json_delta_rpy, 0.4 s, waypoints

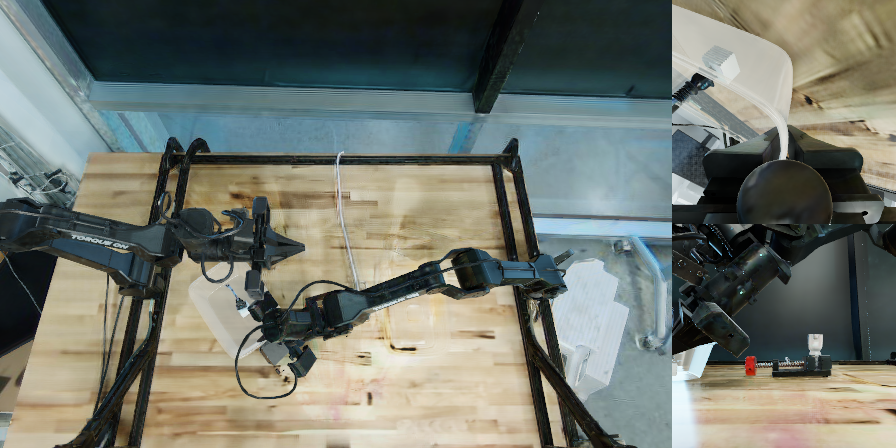R 633 133 48, 70 7 -71, -56 68 -48, 5. Camera 480 312 1023, -1 -43 -90, -100 0 1

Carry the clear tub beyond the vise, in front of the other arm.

{"arm": {"position": {"x": 0.6, "y": 1.1, "z": 1.0}, "rotation": {"roll": 0.1, "pitch": -0.5, "yaw": 0.0}, "grip": 0.45}}
